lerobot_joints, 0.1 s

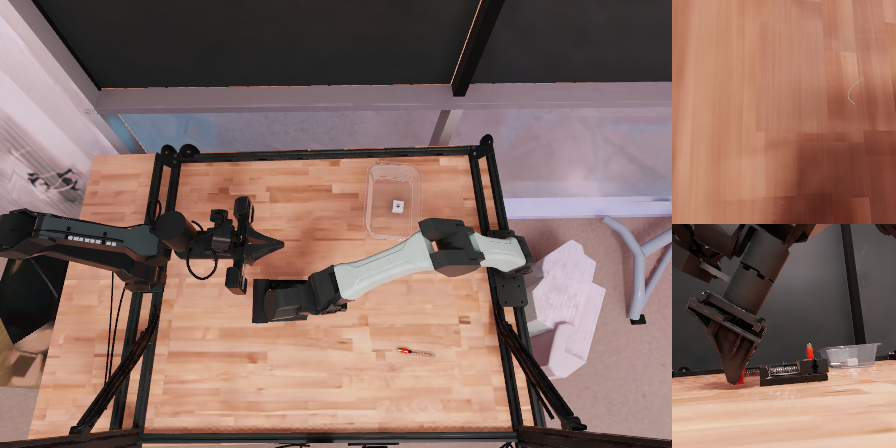R joints 13 138 109 -30 19 5, 539 73 24, 54 -21 -81, -1 -97 24, 41. Camera 439 315 1065, -1 -39 -92, -100 2 0
{"j1.pos": 13.1, "j2.pos": 137.9, "j3.pos": 108.9, "j4.pos": -30.3, "j5.pos": 18.7, "j6.pos": 4.7, "grip.pos": 55}

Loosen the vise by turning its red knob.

{"j1.pos": 17.4, "j2.pos": 141.3, "j3.pos": 113.6, "j4.pos": -35.2, "j5.pos": 34.6, "j6.pos": 0.9, "grip.pos": 55}
